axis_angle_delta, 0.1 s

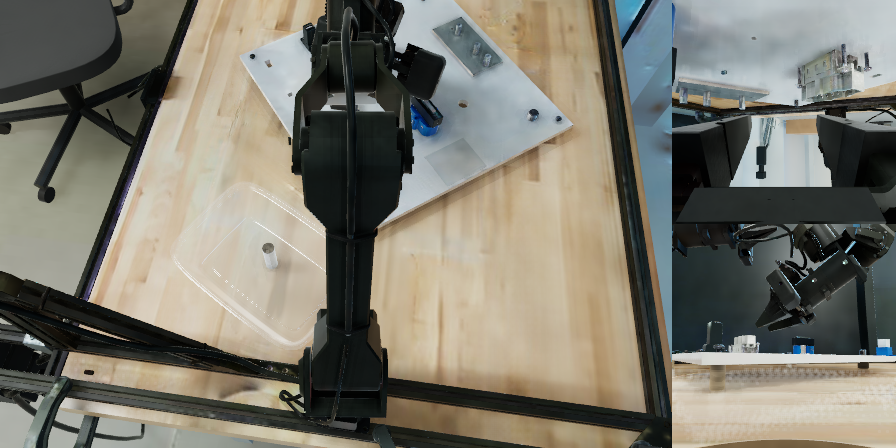R 502 -4 91, 79 -28 -54, 34 94 1, 51. Camera -122 -7 692, 47 7 -88, 14 -99 0

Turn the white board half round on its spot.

position: 1.3 0.6 0.0; rotation: 0.15 0.16 -0.97 10.2; gripper: 5.1
